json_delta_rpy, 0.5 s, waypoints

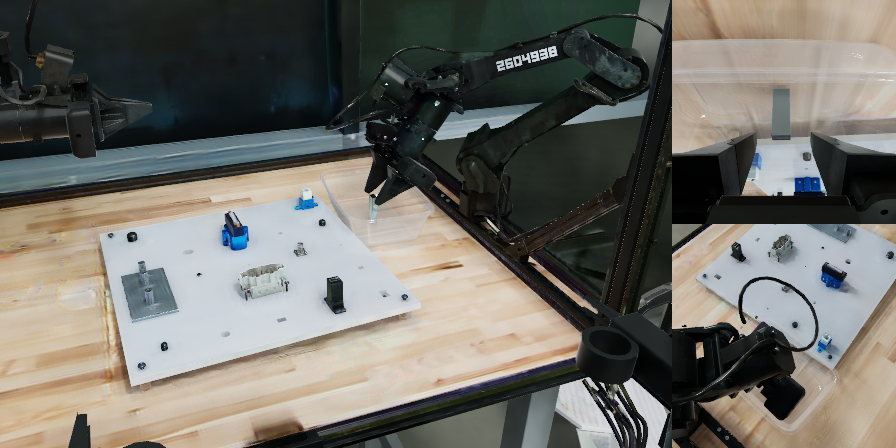R 175 -63 59, 57 -2 -82, 4 100 0, 46. Camera 577 846 522, -30 -83 -47, -94 34 0

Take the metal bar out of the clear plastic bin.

{"arm": {"position": {"x": 0.2, "y": -0.1, "z": -14.6}, "rotation": {"roll": -0.3, "pitch": 0.1, "yaw": 0.2}}}
